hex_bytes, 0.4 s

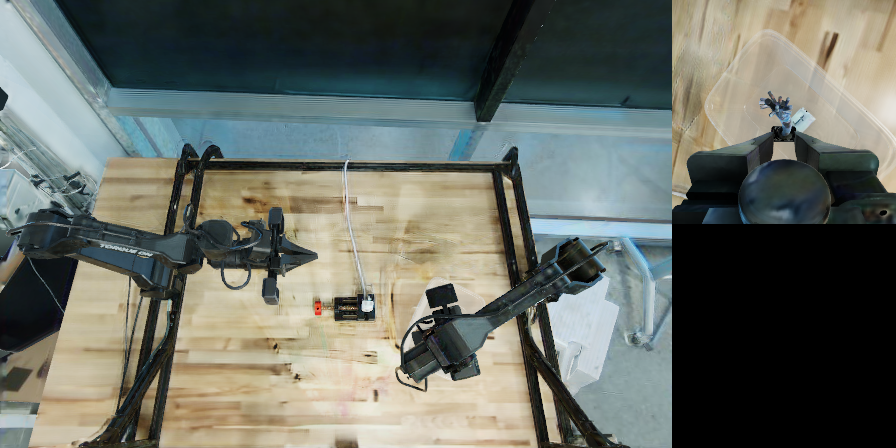R 267 929 178, 23 92 32, 27 25 -93, 19. Camera 1044, 1 91 41, 100 -1 0

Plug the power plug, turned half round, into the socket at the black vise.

72A76279A71876DEBEFFF
